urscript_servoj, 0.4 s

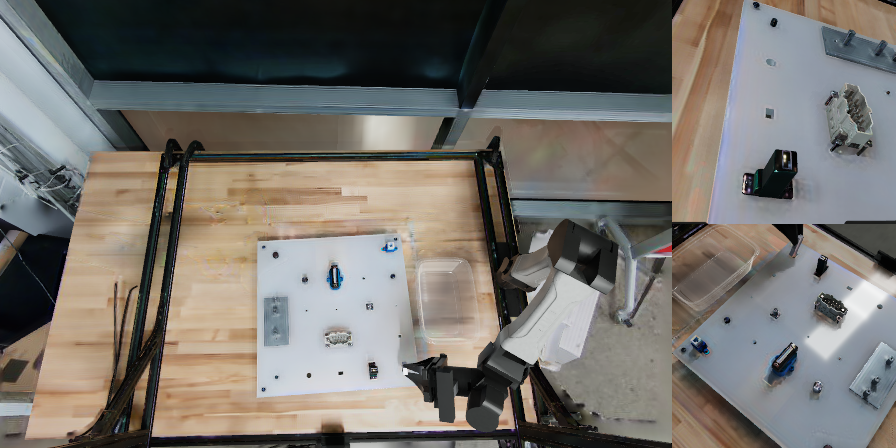R joints 59 95 49 -5 54 24, 287 229 77, 89 -10 -45, 5 -95 32, 13. Camera 471 268 1065, -2 -37 -93, -100 1 2
servoj([1.0285, 1.6497, 0.8604, -0.0909, 0.9493, 0.4164])
rq_move(209)

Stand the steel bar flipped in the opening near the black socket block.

servoj([1.0603, 1.6671, 0.8518, -0.0586, 0.9877, 0.4057])
rq_move(255)
